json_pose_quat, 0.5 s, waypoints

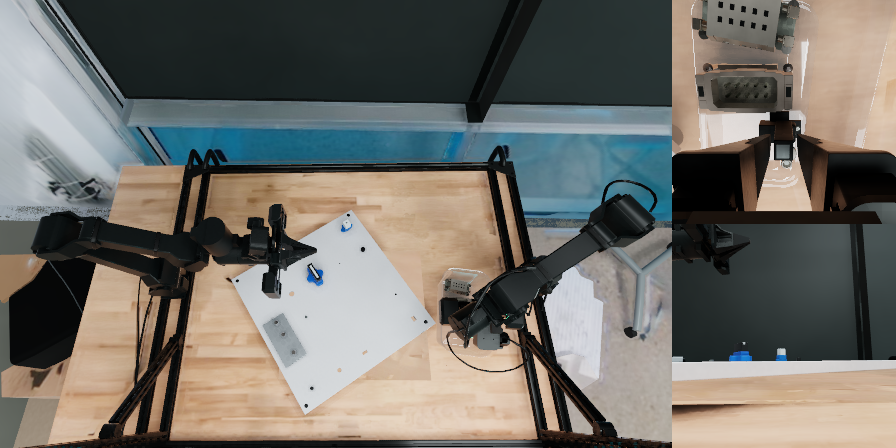R 157 94 38, 0 -1 -100, -100 5 0, 20. Camera 478 300 1028, 2 -43 -90, -100 -1 -1
{"arm": {"position": [0.157, 0.094, 0.038], "rotation": [0.003, 0.689, -0.725, 0.004], "gripper": 0.020}}

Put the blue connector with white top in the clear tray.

{"arm": {"position": [0.167, 0.092, 0.096], "rotation": [-0.001, 0.682, -0.731, 0.003], "gripper": 0.019}}
